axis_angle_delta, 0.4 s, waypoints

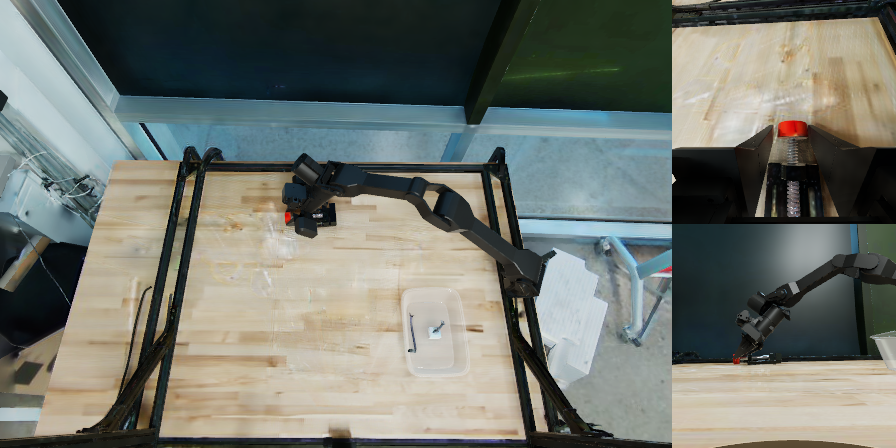R 607 -192 28, 65 14 -75, 10 -99 -9, 40. Camera 476 306 1034, 0 -43 -90, -100 -1 0

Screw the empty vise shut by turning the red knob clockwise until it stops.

position: -0.1 0.0 0.0; rotation: -1.00 -0.06 -0.03 5.5; gripper: 2.8
